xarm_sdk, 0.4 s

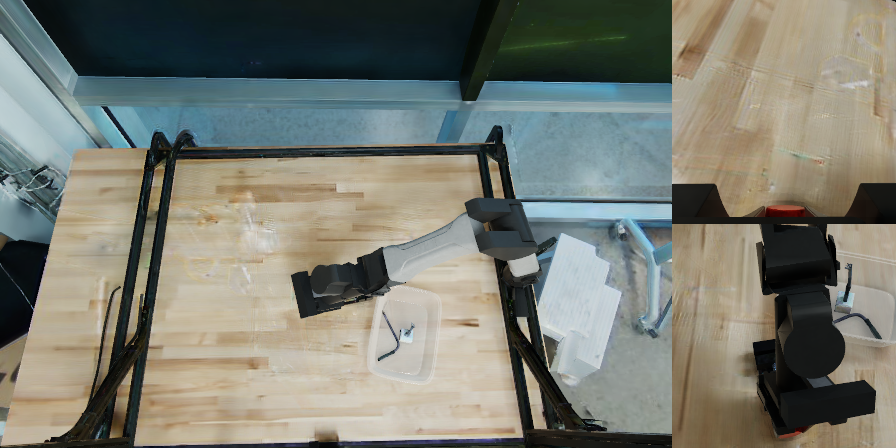R 485 51 28, 67 2 -75, 23 -96 18, 31. Camera 446 319 1074, -1 -40 -92, -100 1 0
arm.set_servo_cartesian([484.7, 51.3, 28.2, 166.5, -39.9, 22.3])
arm.set_gripper_position(360)

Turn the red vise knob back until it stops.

arm.set_servo_cartesian([487.1, 49.4, 32.8, 137.9, -34.0, 38.3])
arm.set_gripper_position(212)
